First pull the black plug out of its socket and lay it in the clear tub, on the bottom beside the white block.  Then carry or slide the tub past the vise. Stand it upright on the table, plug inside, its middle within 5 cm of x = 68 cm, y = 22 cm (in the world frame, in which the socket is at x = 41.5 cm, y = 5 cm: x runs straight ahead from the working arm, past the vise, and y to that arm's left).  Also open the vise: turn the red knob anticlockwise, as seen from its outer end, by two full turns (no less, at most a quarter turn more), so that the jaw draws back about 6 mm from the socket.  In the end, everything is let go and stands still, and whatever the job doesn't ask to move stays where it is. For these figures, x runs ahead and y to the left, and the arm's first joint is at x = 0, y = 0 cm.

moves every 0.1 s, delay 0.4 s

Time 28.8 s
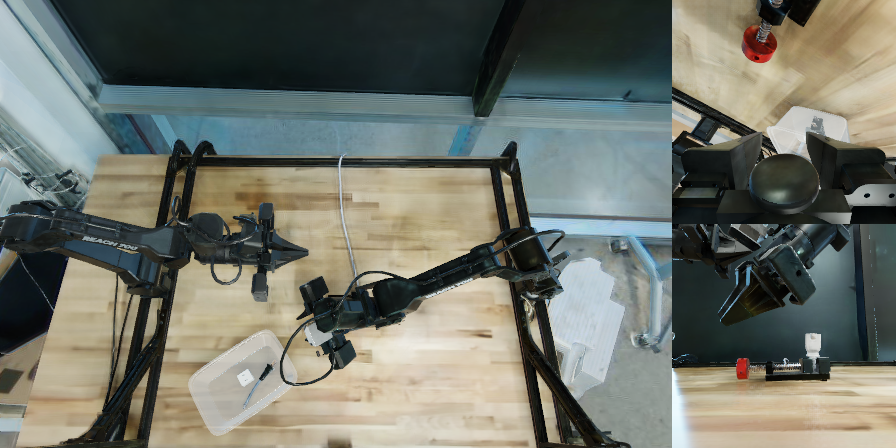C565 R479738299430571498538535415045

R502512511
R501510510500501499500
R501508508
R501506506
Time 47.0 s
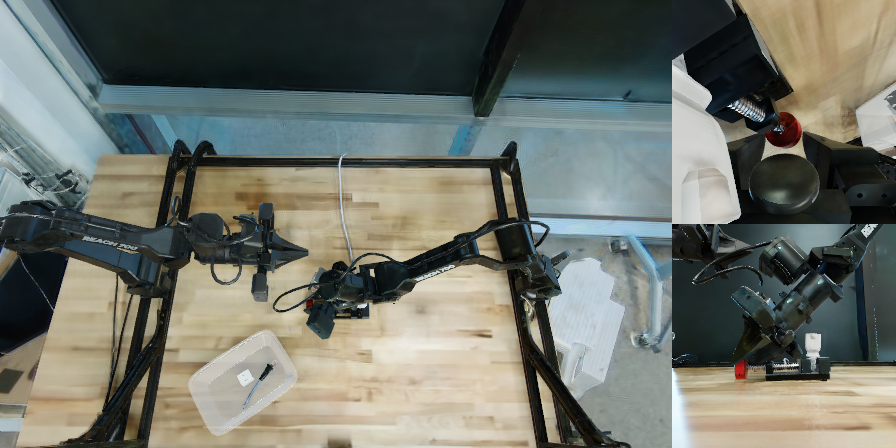C565 R481754315430571501472474408041

R499500500507493500485
R500500500479522500489
R500499500464537500491
R500500499464536500492
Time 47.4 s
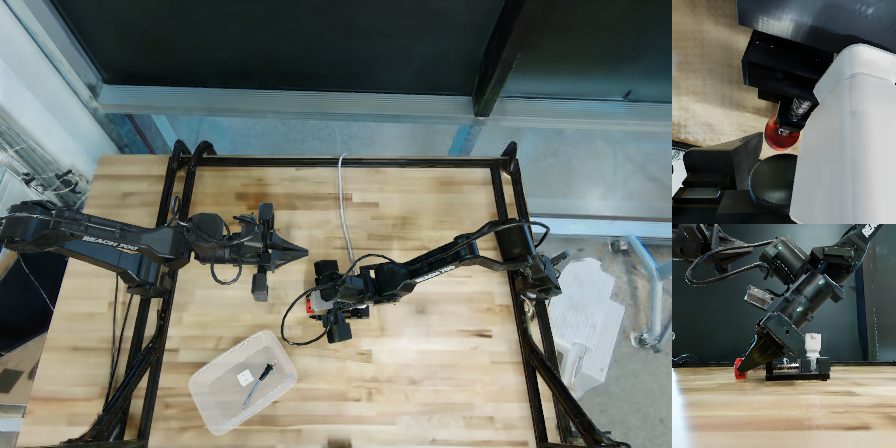C565 R481754314431572500524523406042

R500501499465535500500
R500500500464535500500
R500500499493507500509
R501500498521479500508
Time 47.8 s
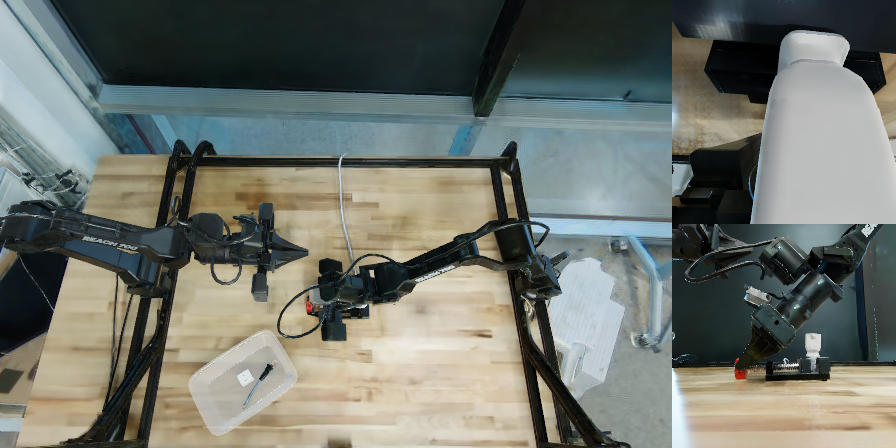C565 R481754315430572501498500400036

R501500498536464500507
R500501500535464500500
R500500501535465500494
R500500500535465500493
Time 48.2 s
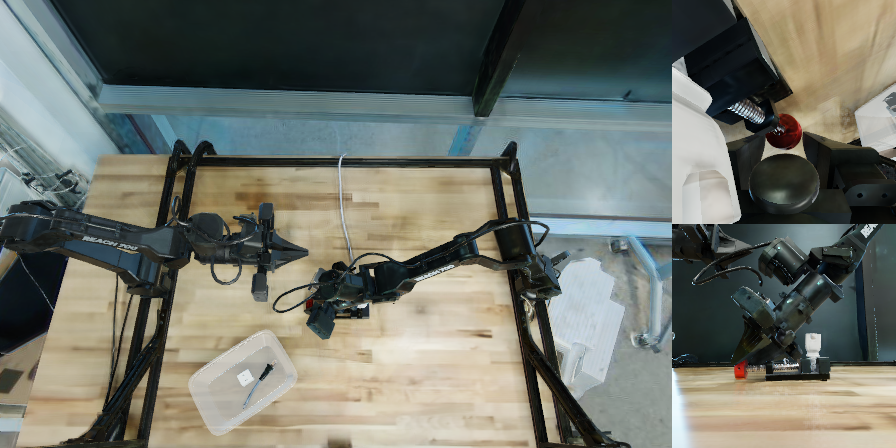C565 R481754315430572501472474408041

R500499500507493500485
R500500500479521500489
R499500500464536500491
R500500500464536500492
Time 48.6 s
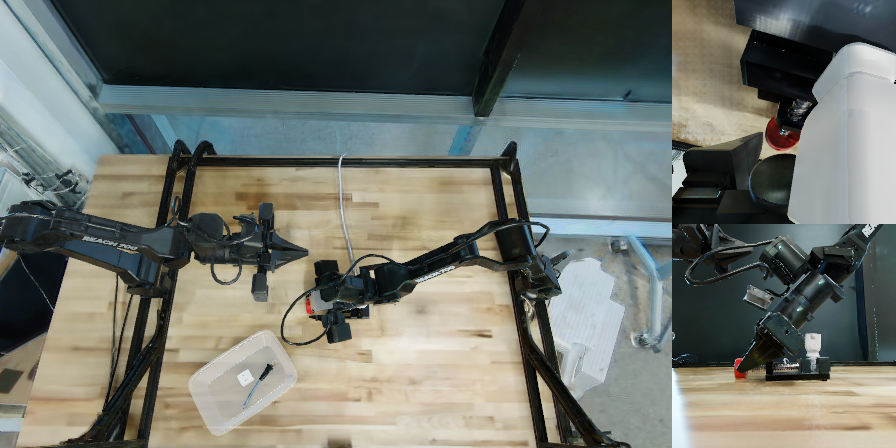C565 R481754314430572500523523405042

R500501500464535500500
R500500499464535500500
R501500499493508500509
R500500500500500500509
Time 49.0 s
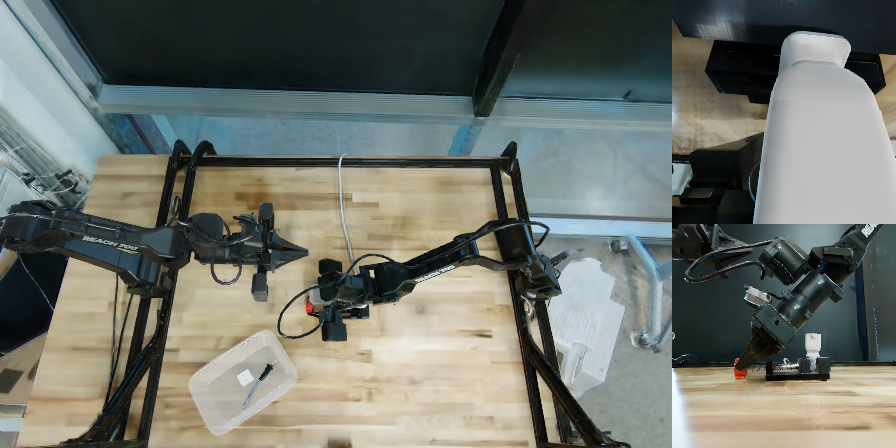C565 R481754315430572501504505400036

R500500500500500500507
R499498500503497501500
hold
hold
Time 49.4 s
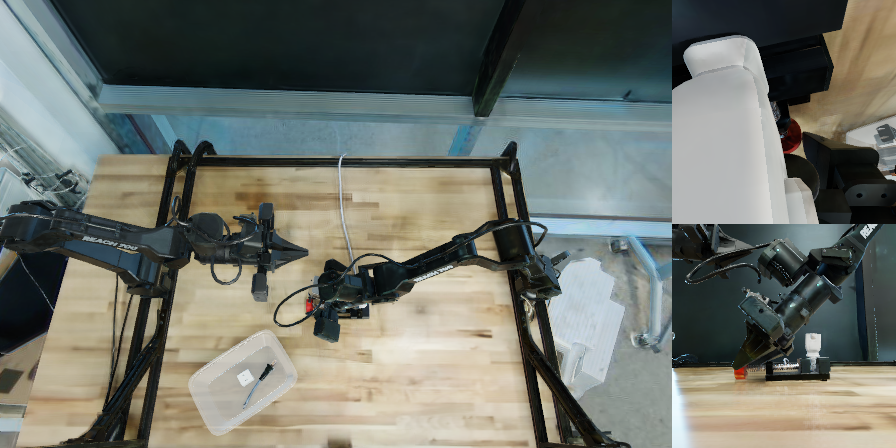C565 R481756315431572500483485403041

hold
hold
R500499500505494500495
R500499500511489500495
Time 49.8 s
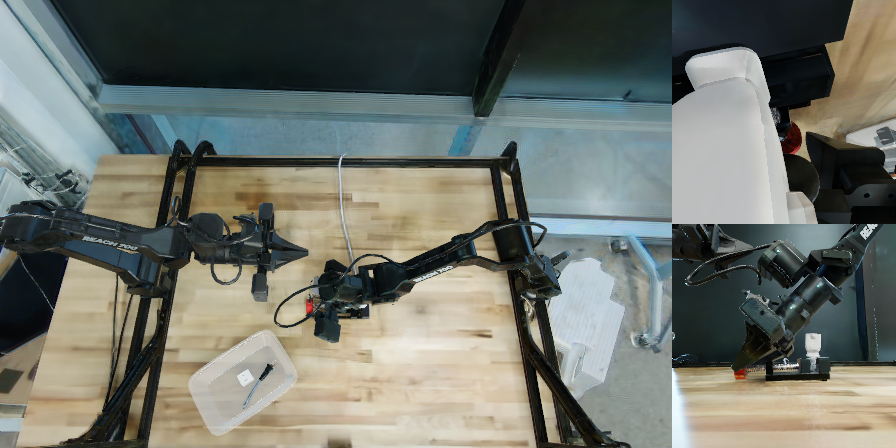C565 R481756315431572500485486402045

R500499500515486500500
R500499500515486500500
R499498501515486500500
R499498501515485500500
R499499500515485500504
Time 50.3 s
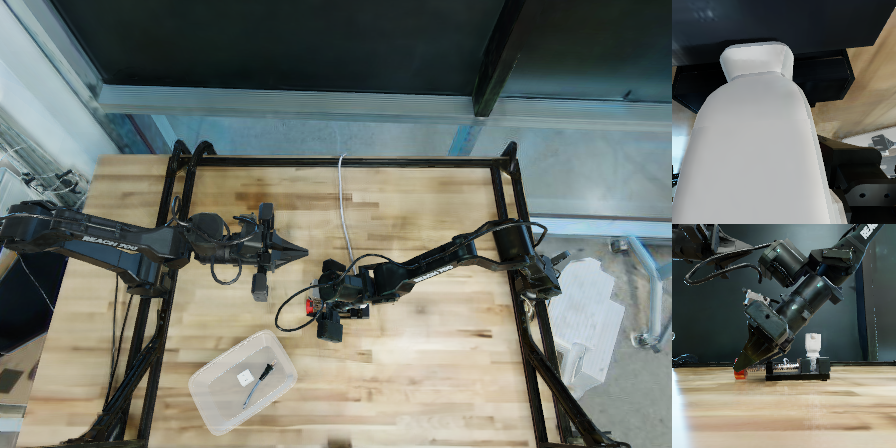C565 R481755315431572500495495400041

R499498500515485500500
R499498501514486500500
R500498501514486500500
R500499501495506501484
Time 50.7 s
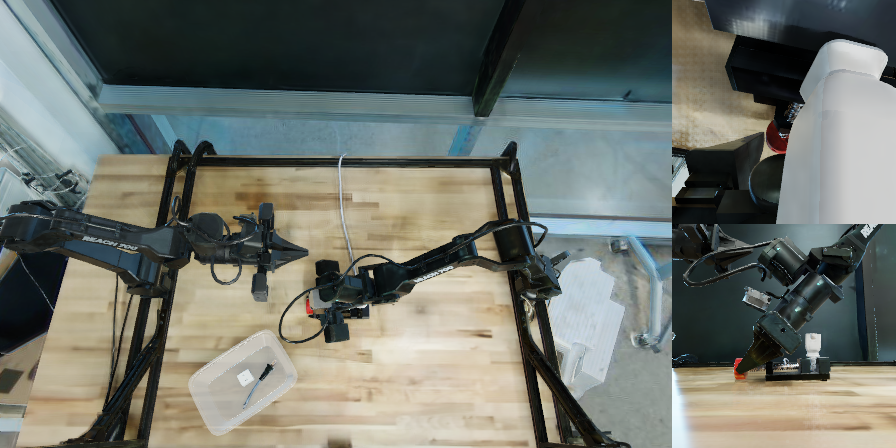C565 R481755314431573500515515402041

R499499501475525501484
R500500500464536500490
R500500500464536500492
R500500500465535500500
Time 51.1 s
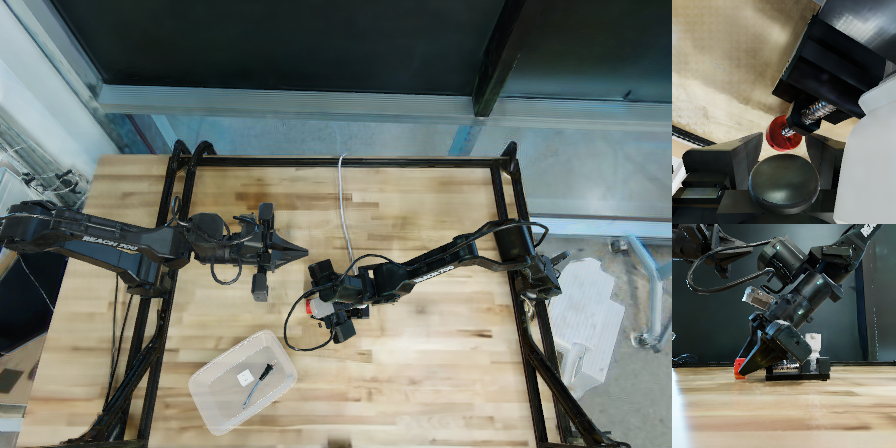C565 R481755314431573500532531410041

R500501500465535500500
R500500500493507500509
R500500499521479500508
R500500499536464500506
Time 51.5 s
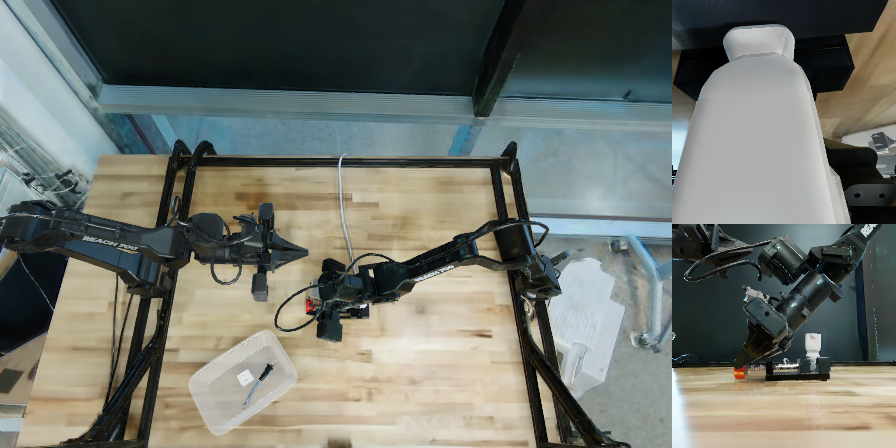C565 R481754315431572501492494400036

R500500501536464500500
R500500501535465500494
R499500501535465500494
R499500500507493500486
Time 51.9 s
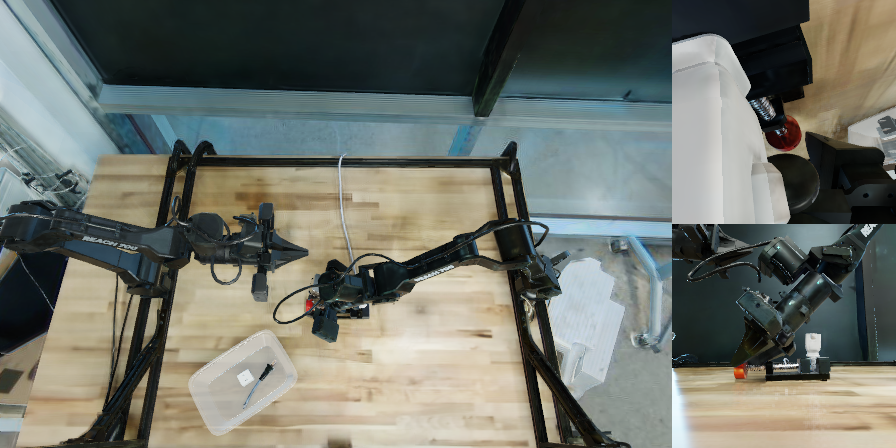C565 R481754315431572501486487402045

R500500500479521500489
R499499500464536500491
R500500501464536500492
R500500501465536500500
